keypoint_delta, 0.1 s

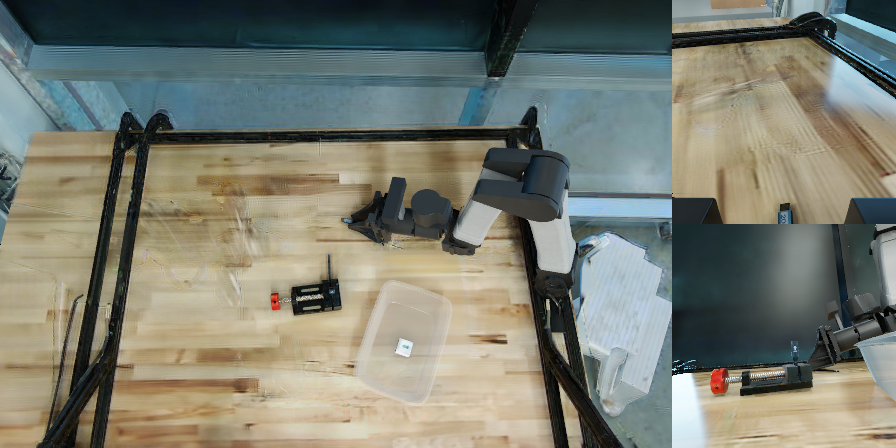R 41 1058 459, -93 25 27, 28 0 96, 23. Camera 1067, 0 92 40, 100 0 0

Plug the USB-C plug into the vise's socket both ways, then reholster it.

R495501502499500496502499504
